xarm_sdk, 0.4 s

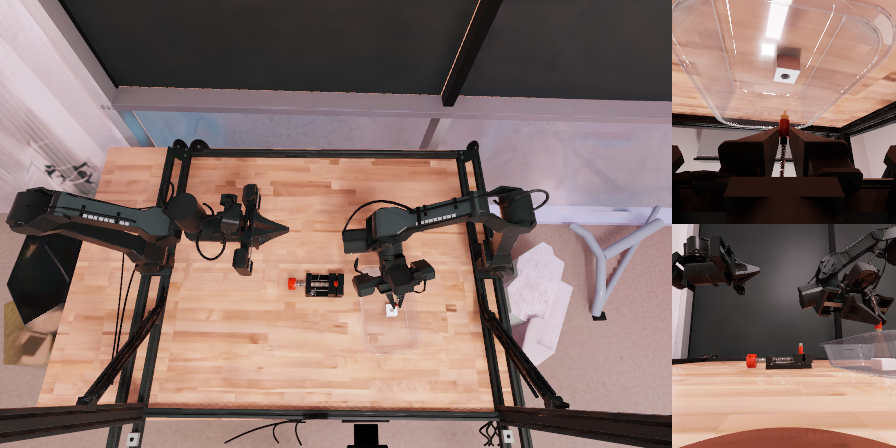R 280 118 95, -18 69 -70, -97 -25 0, 10. Camera 464 319 1017, -4 -41 -91, -100 0 4
arm.set_servo_cartesian([279.5, 117.7, 95.2, 180.0, 45.8, -75.7])
arm.set_gripper_position(110)

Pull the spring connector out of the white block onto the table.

arm.set_servo_cartesian([290.6, 145.0, 102.8, 183.4, 35.2, -69.7])
arm.set_gripper_position(0)
